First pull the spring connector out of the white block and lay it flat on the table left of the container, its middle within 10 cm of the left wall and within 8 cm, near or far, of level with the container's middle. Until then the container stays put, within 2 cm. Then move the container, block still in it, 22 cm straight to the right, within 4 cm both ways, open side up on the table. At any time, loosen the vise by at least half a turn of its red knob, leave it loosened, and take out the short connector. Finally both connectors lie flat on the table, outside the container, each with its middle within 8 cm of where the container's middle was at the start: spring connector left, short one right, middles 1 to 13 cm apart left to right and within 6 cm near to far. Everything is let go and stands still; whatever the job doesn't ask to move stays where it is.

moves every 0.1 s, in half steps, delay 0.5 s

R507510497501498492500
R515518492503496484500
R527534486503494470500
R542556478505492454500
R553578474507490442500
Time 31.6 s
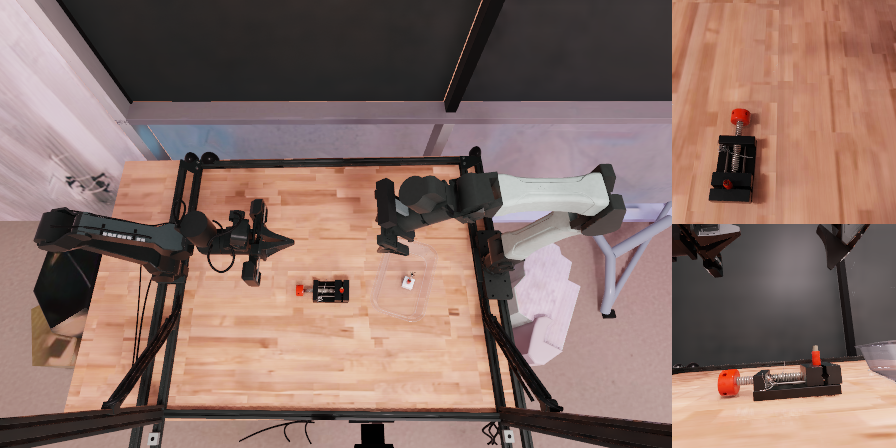C567 R525706331428569500500500600073

R563592476509490435500
R570590481509492433495
R572582483511492435495
R572576483510492437500
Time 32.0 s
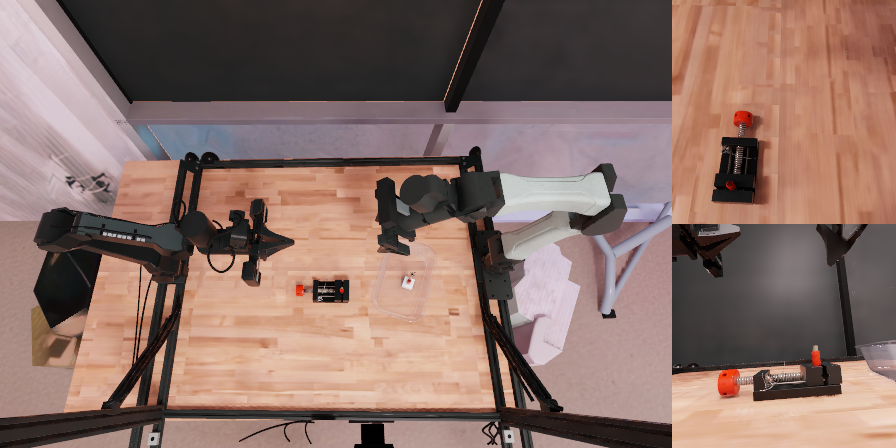C567 R525705329429570499499500600073

R572574483510490437500
R571572485510490437500
R571570485510490437500
R558552491508494451500
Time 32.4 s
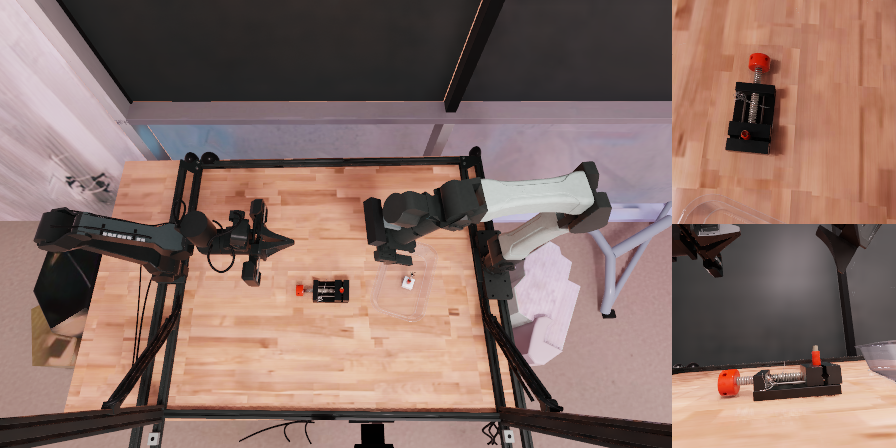C567 R530714325447585497493499600067

R556544491508494453500
R552538492507494457500
R551540488507494457500
R546534491506496464500
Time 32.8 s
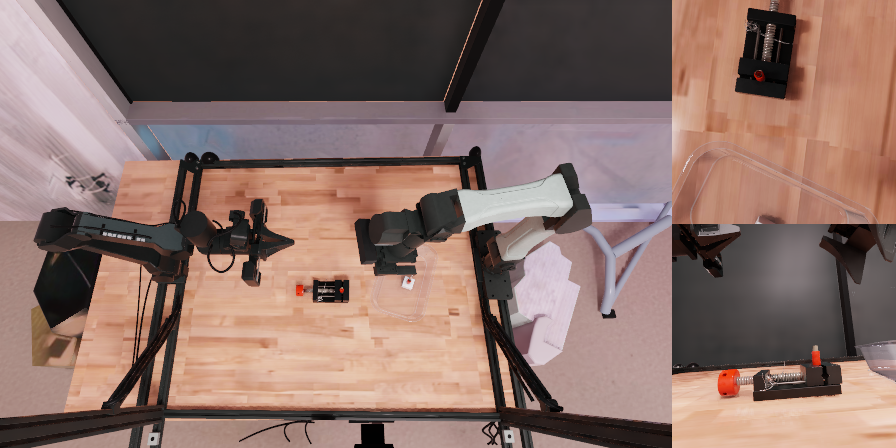C567 R537724321472596497487499599067

R543530495505496466495
R539526496505498468495
R539528494505496466500
R540528492505496468500
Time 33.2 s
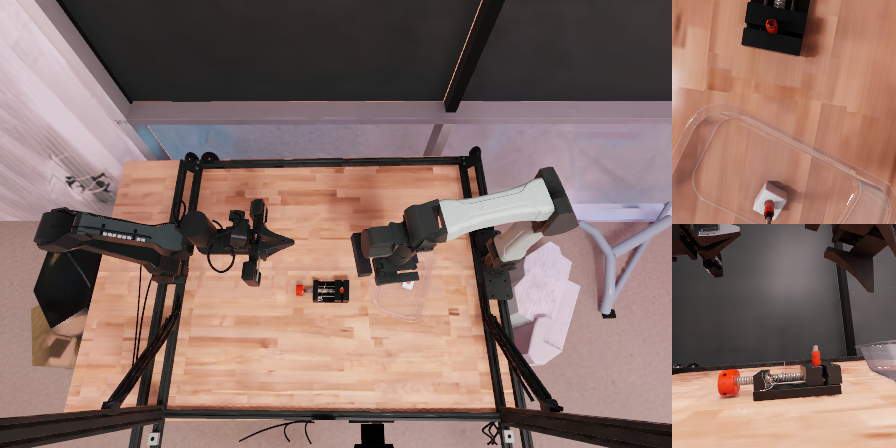C567 R541728319485599499484499599067

R538524492505496470500
R537522494504498472500
R535524496505498470500
R531520497504498474500
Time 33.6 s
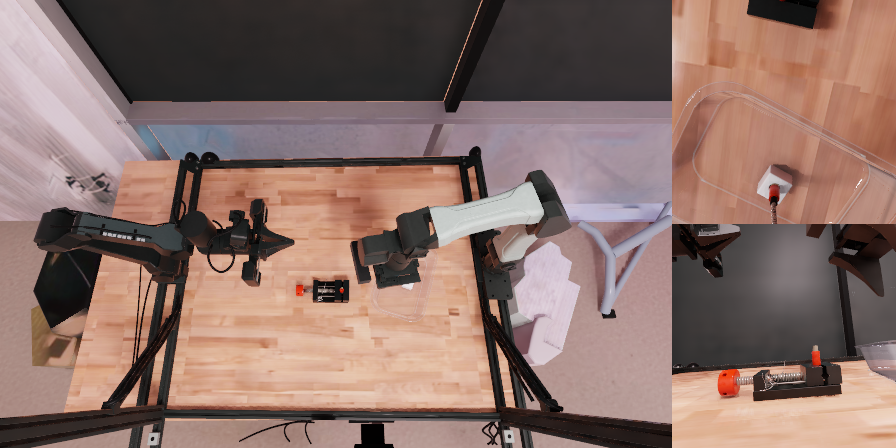C567 R544731318496600500482499598062

R529516499504498478500
R527512498503500482500
R525510498503500482500
R525510498503500482500
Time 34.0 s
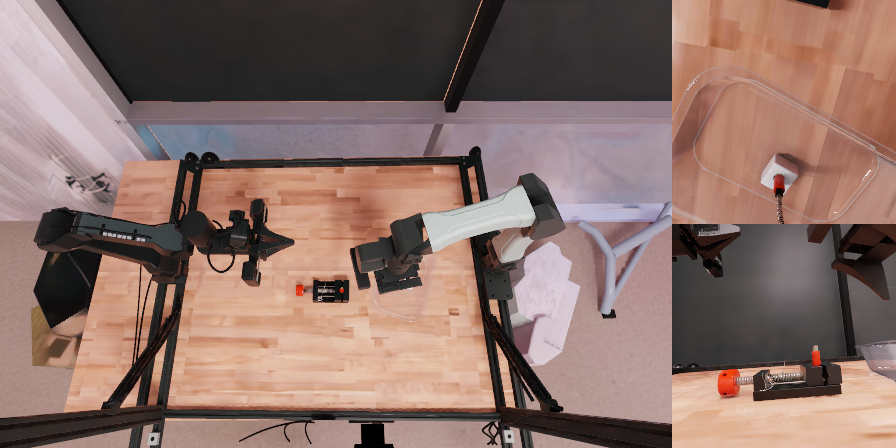C567 R546733317501600501480499598062

R523510498503500482500
R520510499502500486500
R514506498502500490500
R508502499
R504502499
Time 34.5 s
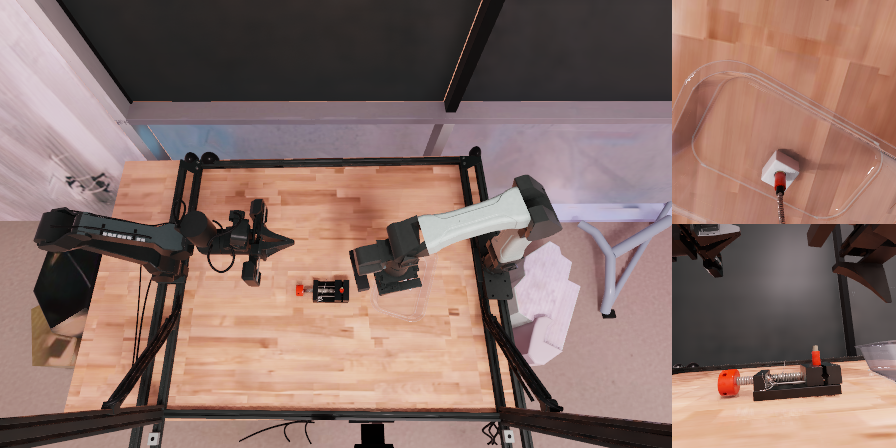C567 R547734317505600502480499598062

hold
hold
hold
hold
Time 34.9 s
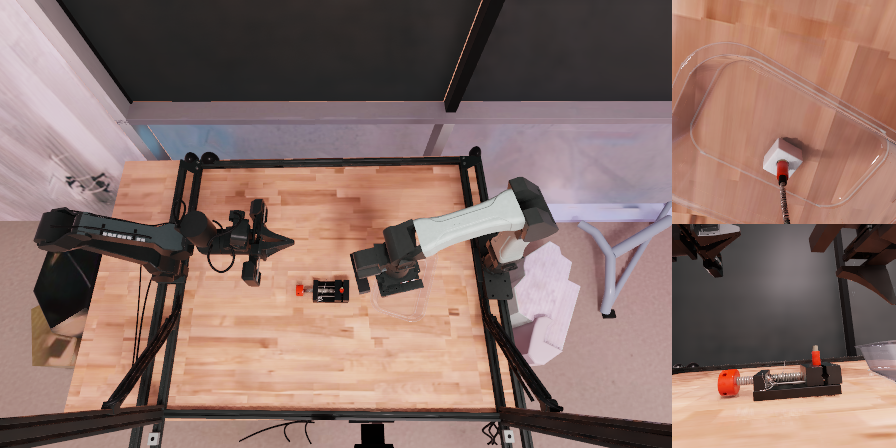C567 R549735317510599503479499598062

R500516498501500496500
R500534498502500490500
R502558498503500482500
R502576498505500479500
